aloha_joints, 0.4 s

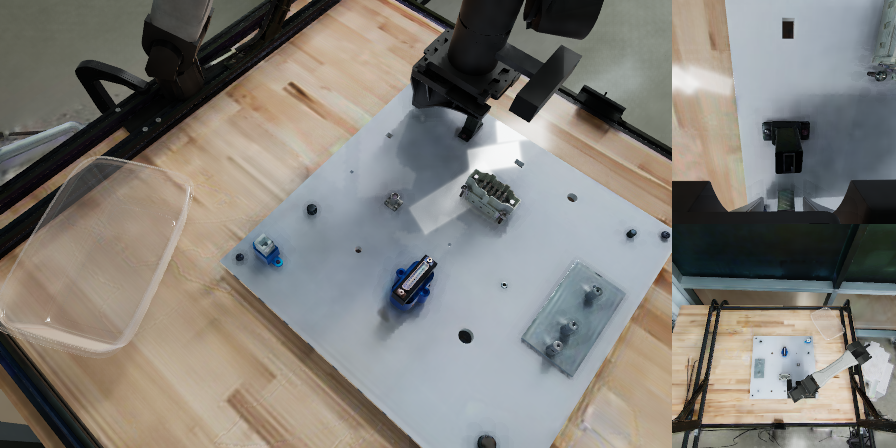R joints 31 116 90 -65 -1 30, 281 196 49, -2 0 -100, 2 -100 0, 39. Camera 487 -211 534, -30 33 -89, 74 67 0
[0.539, 2.031, 1.572, -1.126, -0.012, 0.518, 0.52]

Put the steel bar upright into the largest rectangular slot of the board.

[0.538, 2.011, 1.723, -1.302, -0.011, 0.518, 0.52]
